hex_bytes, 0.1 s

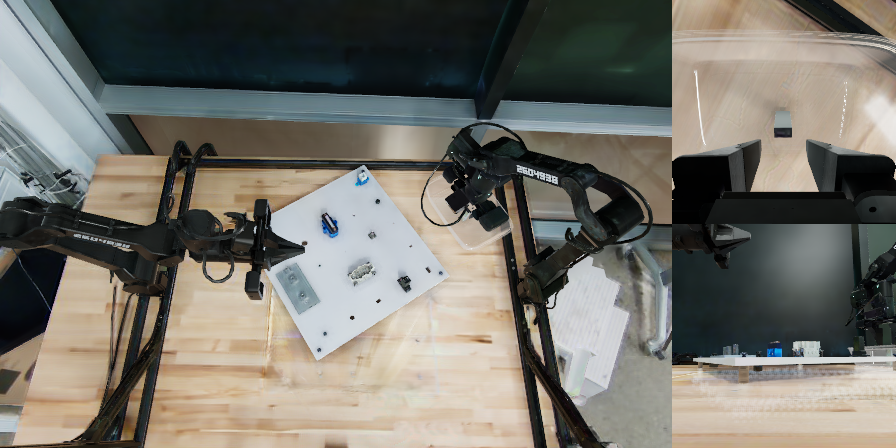R 340 982 504, 1 100 0, 49 -1 -87, 39. Camera 1050, 0 90 43, 100 -1 0

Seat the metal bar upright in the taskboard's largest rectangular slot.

810801822800800800872
